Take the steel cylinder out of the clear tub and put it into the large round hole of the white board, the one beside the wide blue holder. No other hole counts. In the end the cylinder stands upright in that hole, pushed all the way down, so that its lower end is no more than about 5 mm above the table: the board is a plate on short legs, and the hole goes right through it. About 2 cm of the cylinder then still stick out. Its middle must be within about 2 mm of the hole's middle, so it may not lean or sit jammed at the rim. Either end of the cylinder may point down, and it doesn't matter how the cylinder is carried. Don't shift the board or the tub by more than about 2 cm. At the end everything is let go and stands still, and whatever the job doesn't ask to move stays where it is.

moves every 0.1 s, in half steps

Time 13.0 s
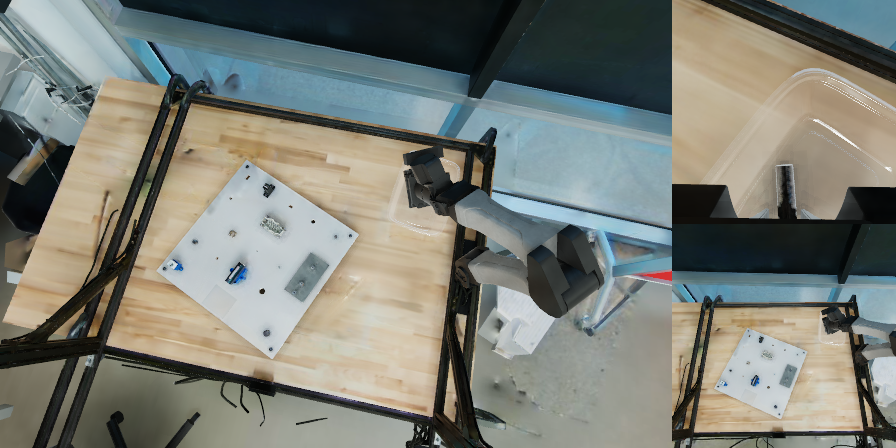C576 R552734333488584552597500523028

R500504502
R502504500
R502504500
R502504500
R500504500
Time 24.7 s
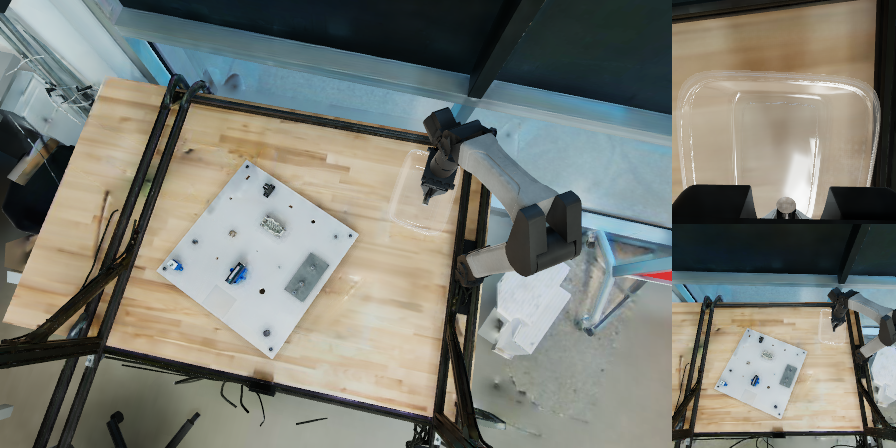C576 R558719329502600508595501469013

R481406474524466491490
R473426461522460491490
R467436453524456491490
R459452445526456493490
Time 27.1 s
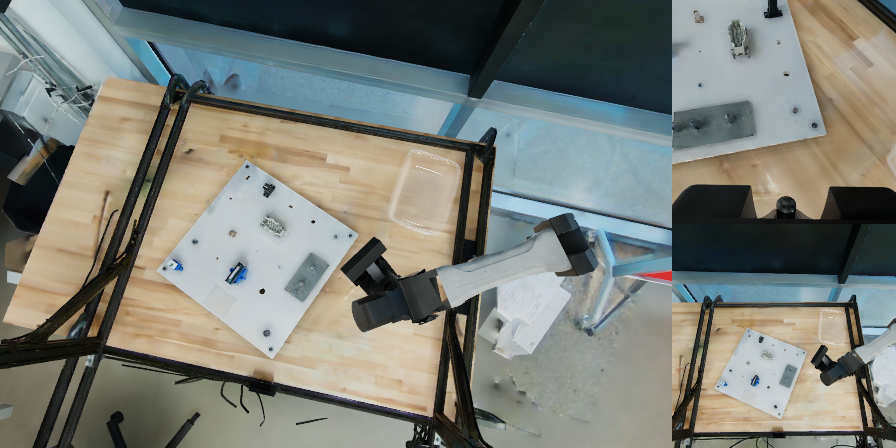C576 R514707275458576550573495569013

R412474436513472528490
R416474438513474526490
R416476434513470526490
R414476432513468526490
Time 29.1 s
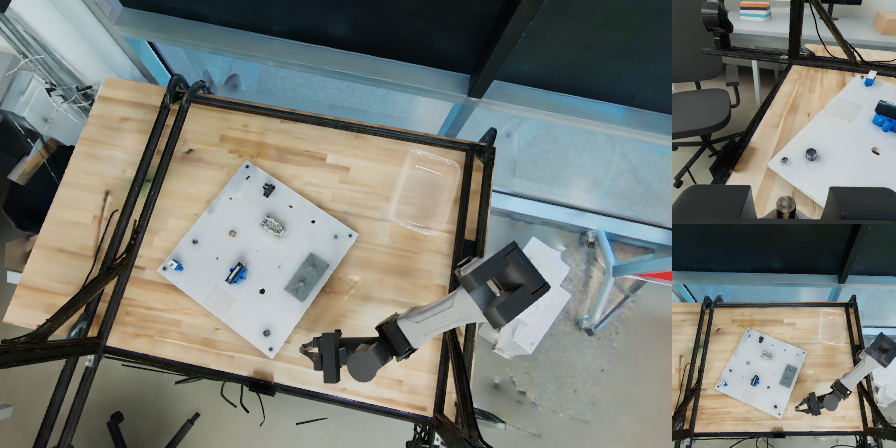C576 R476719233405532495494499600013

R459492447491450542490
R467484453491458538490
R475476457491460536490
R479472461489464534490
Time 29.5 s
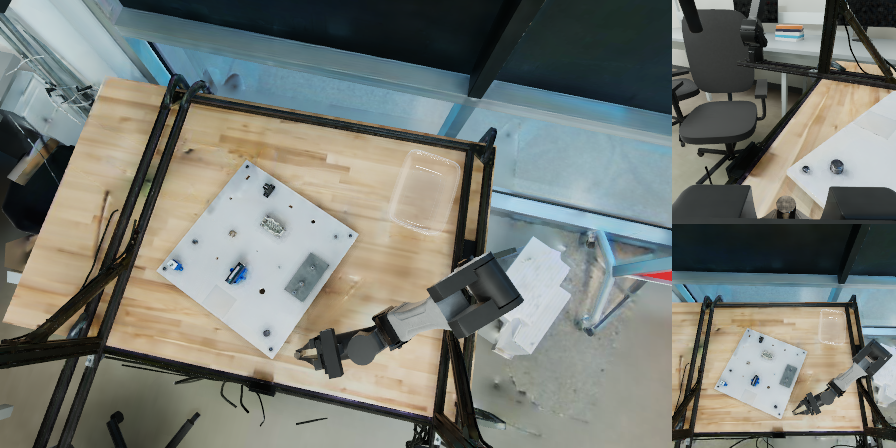C576 R472723229405521477477501597013

R483478468491466530490
R487486472493468528490
R491482476495476522490
R493484478496478520490
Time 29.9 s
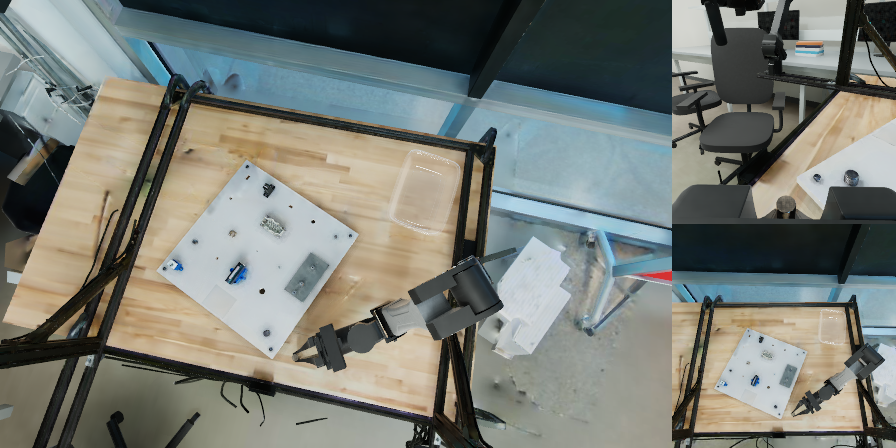C576 R471724228407513466466502594013

R496484480496480518490
R494492484496482516490
R496496488498486512490
R498494488500490510490
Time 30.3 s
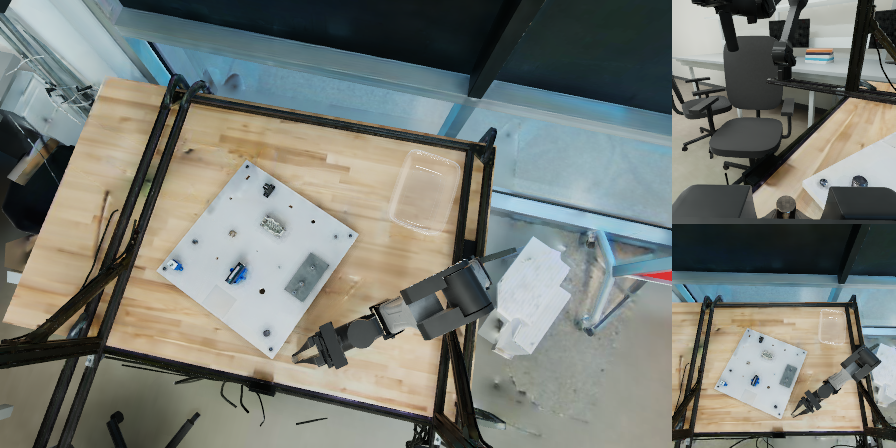C576 R471724227408509461461503592013

R498488488500492510490
R498486490500492510490
R498490490500494510490
R498492492500494508490
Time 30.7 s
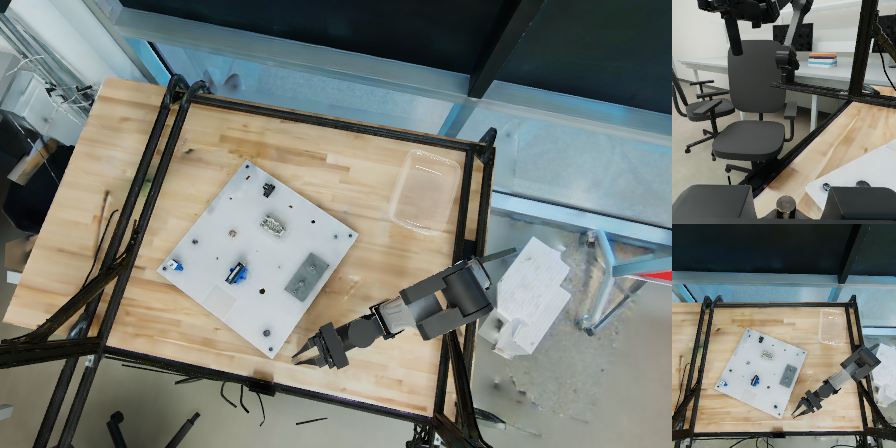C576 R471723226409507460460502592013

R498494494500496506490
R498496496
R498494498
hold
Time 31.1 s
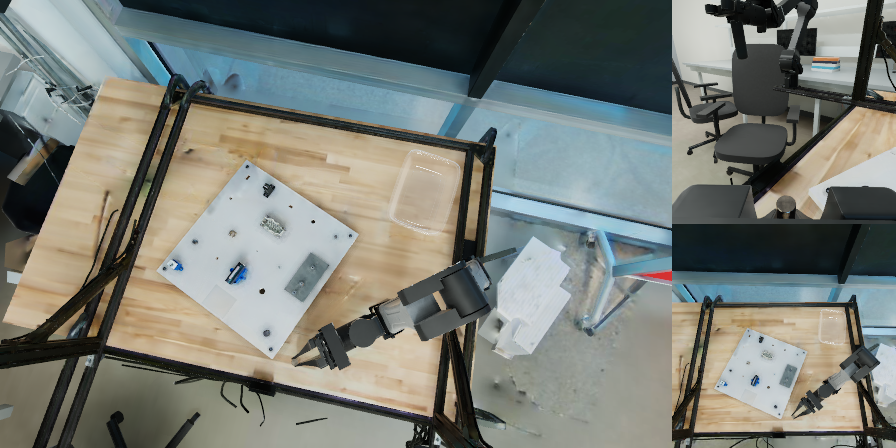C576 R471723225409505458458501591013

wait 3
R498508500
R498514500
R498518500
R498516500
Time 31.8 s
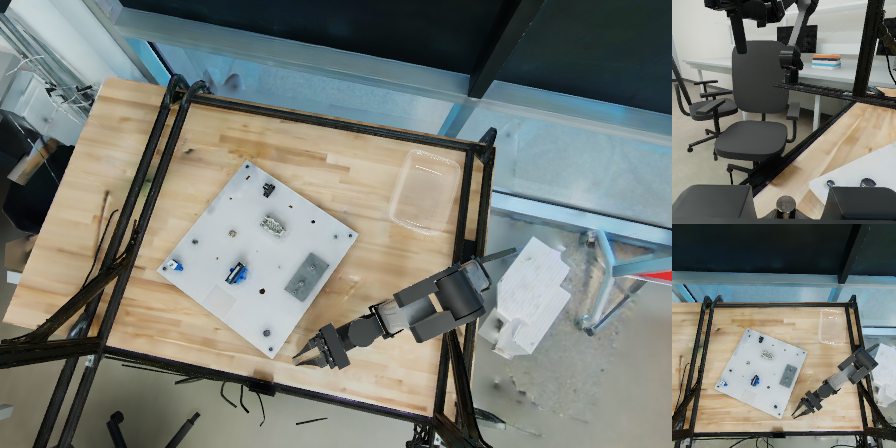C576 R471726225409506458458501591013

R496510500
R496502498
R496500498
R496498498
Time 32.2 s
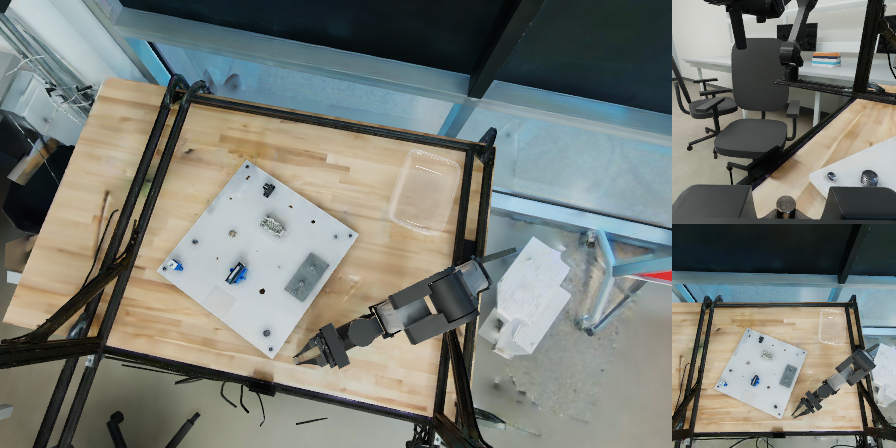C576 R471728226409506458458501591013

R496496498
R496496498
R496496498
R496496498
R496496498
R496496498
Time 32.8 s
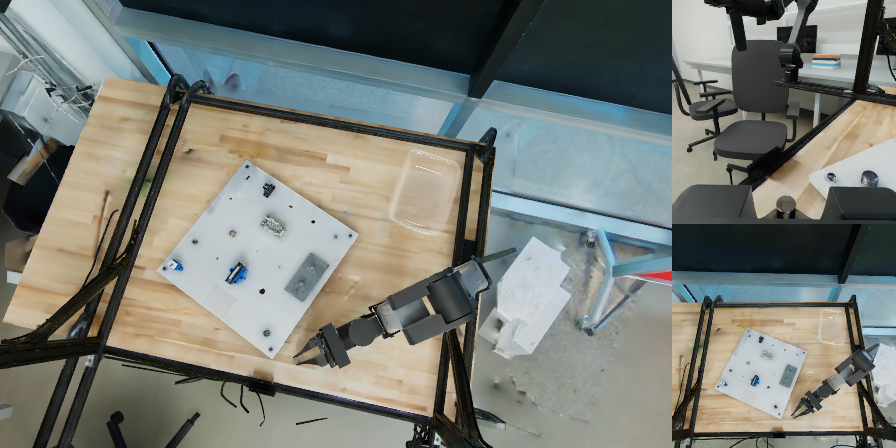C576 R471728226409506458458501591013

R496496498
R498498500
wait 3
R500504500
R500504500
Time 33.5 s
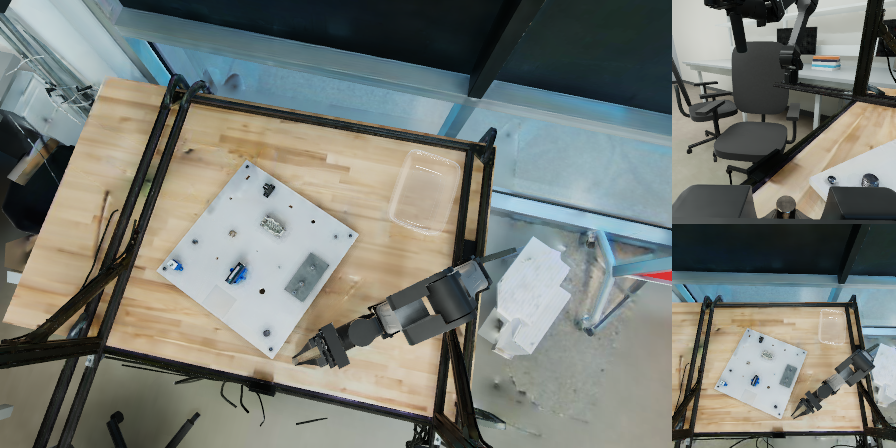C576 R471728225409505458458501591013

R500506500
R500504500
R500506500
R500508500
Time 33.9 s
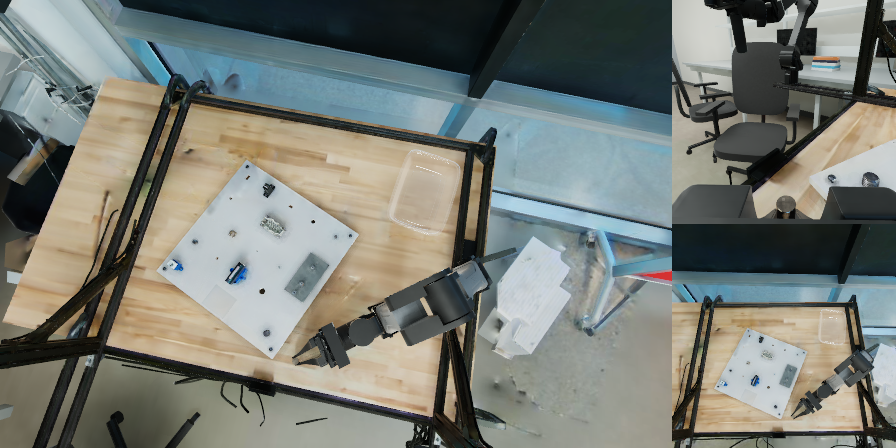C576 R470728225409504458458501591013

R502510500
R502512500
R502512500
R502512500
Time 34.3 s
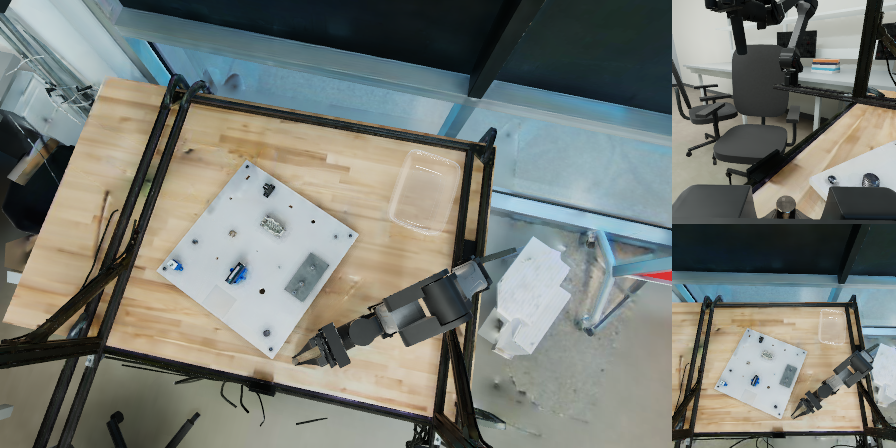C576 R470728225409503458458501591013

R502512500
R502512500
R502512500
R504512500
R504512500
R504512500
R504512500
R504512500
R504512502
R502510502
R500500500500500500490
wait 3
R500500502500500500525
R500500500500500500525
R500500500500500500523
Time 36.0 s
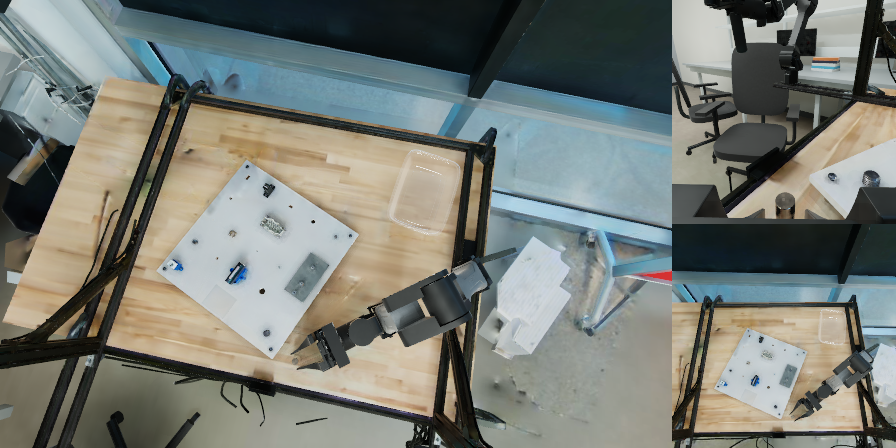C576 R470729225409504458458501591037

R500494500
R498488500
R498488500
R498488500
R498488500
R506480502504500496500
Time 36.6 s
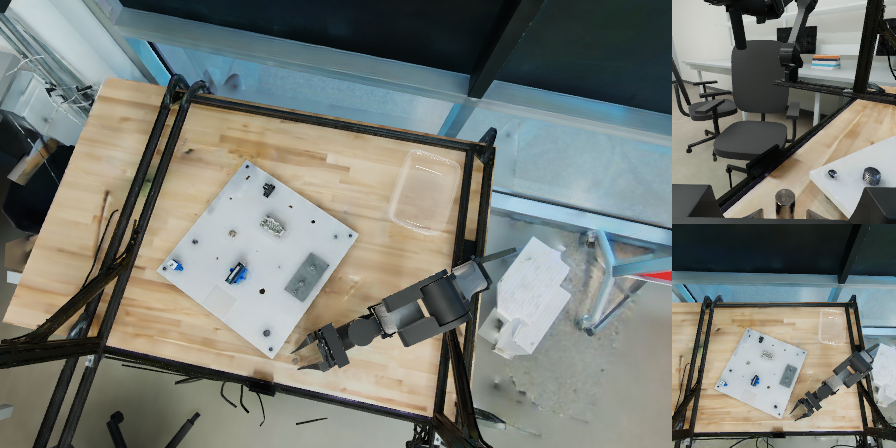C576 R470730225409505458458501591037

R512472506508498488500
R524456511513498474500
R534446515519500464500
R540456517525500451500
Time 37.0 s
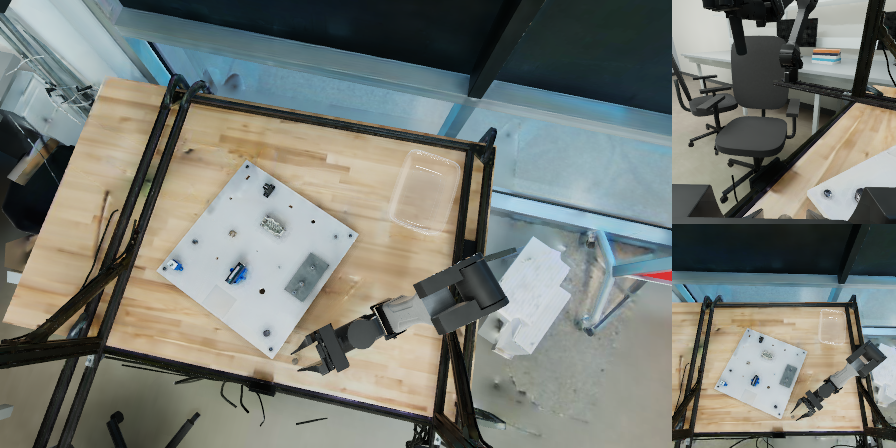C576 R472718226410512458458501591037

R542478519531500441500
R536502519532500433500
R538516519534498427500
R540526519536498425500
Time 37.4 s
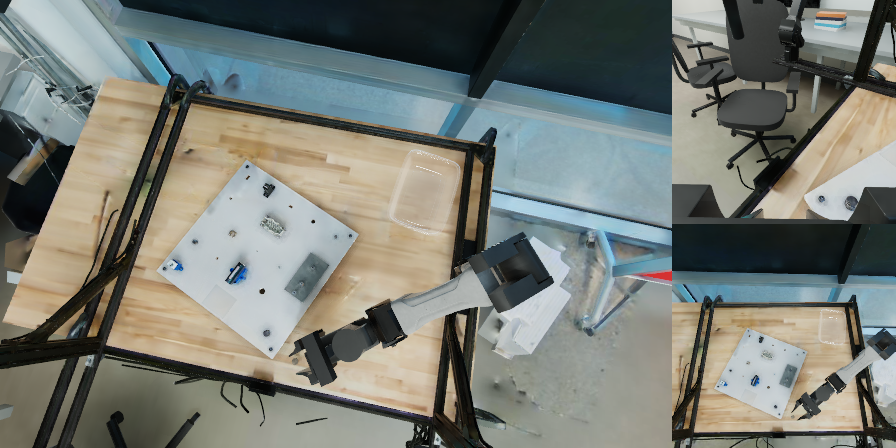C576 R472708226415536461458501591037

R542528519536498425500
R542526519534498429500
R540534519534498429500
R540550519534498427500
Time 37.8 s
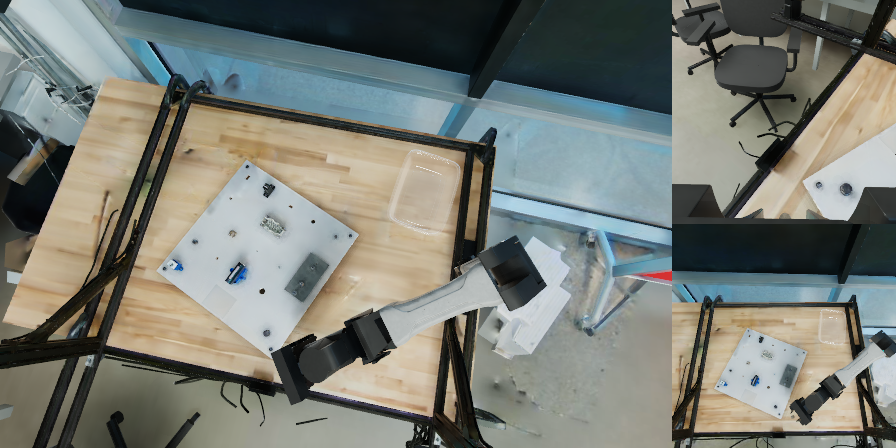C576 R472704226428561467459501591037

R544556519536498427500
R542554519534498431500
R540548519532498435500
R536548519525498449500
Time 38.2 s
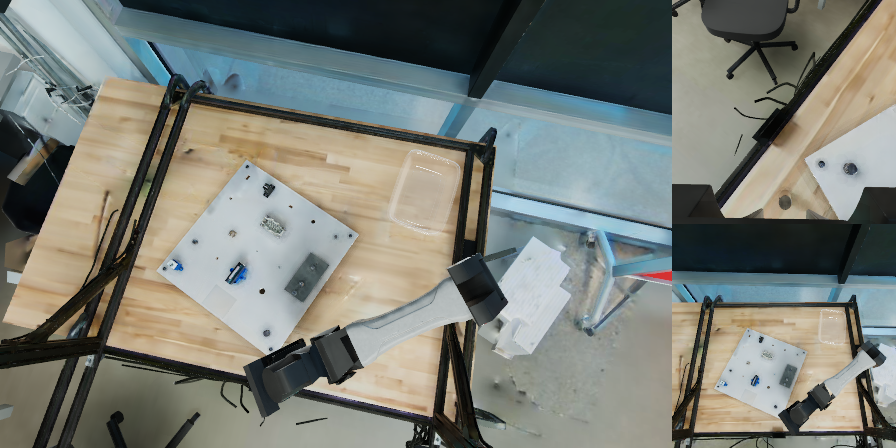C576 R471709226448582476459501591037

R534548517519498462500
R534546515513498472500
R520536510510498482500
R508524504506498492500
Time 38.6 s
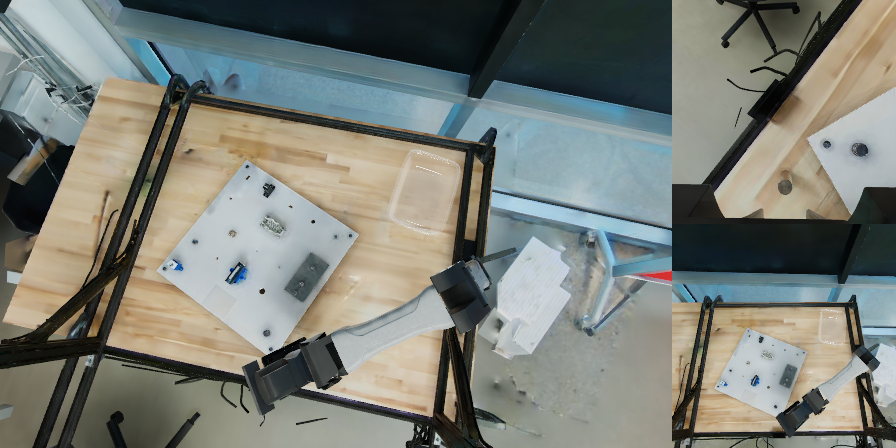C576 R475715227459589481459501591037

R500518500
R496516498
R494522498
R492522500
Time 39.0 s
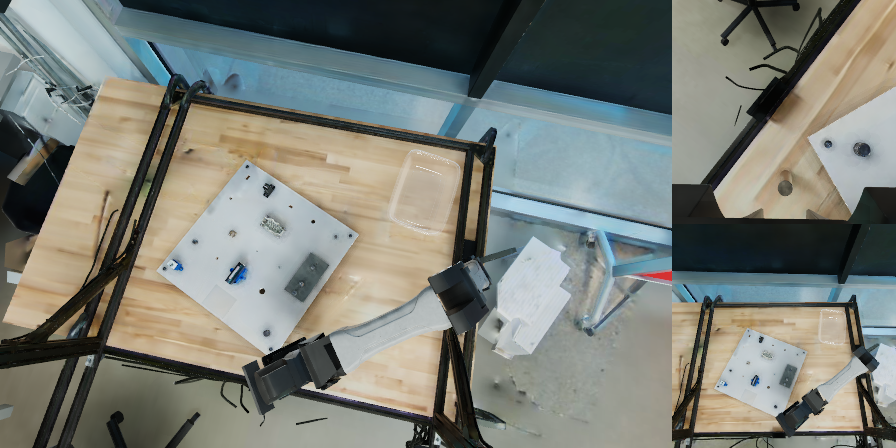C576 R475717227460590481459501591037

R494518500
R496514500
R498512500
R498512500
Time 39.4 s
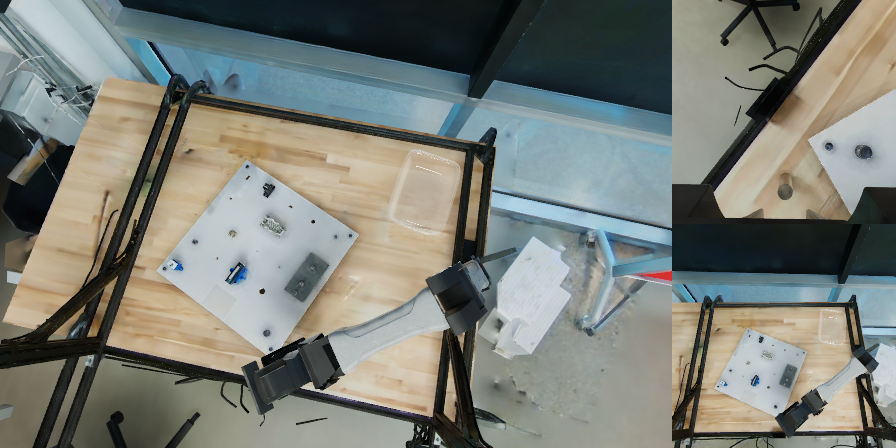C576 R474717227460590481459500591037

R498510502
R500510502
R502506502
R502504502
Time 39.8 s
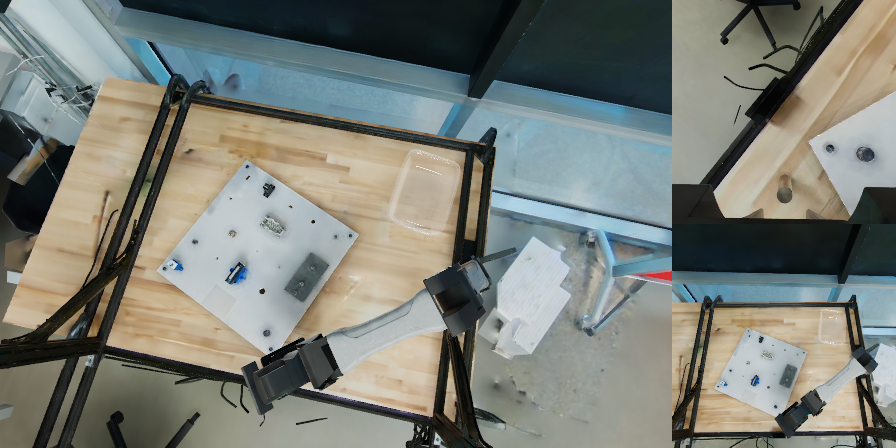C576 R474718227460590481458500591037

hold
hold
hold
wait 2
R498514498
